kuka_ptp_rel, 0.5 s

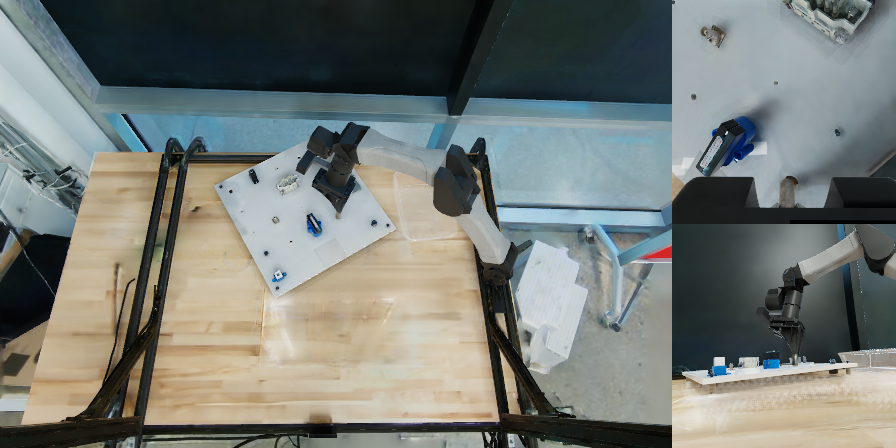R joints -29 134 120 -68 -18 -4, 413 -174 71, 27 20 -94, -37 -88 -29, 13. Camera 445 306 1058, -2 -40 -92, -100 0 2

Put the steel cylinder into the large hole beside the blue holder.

PTP_REL {A1 -0.69, A2 1.22, A3 3.47, A4 -2.45, A5 -0.09, A6 -0.72}
GRIP(0.0)
